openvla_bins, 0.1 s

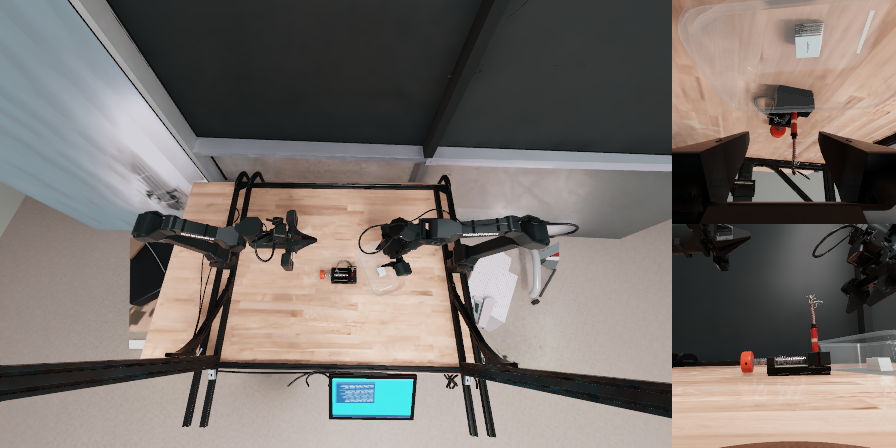R 164 120 969, -61 46 65, 24 89 -40, 61. Camera 1058, -1 -42 -91

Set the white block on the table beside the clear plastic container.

129 129 129 128 130 125 191
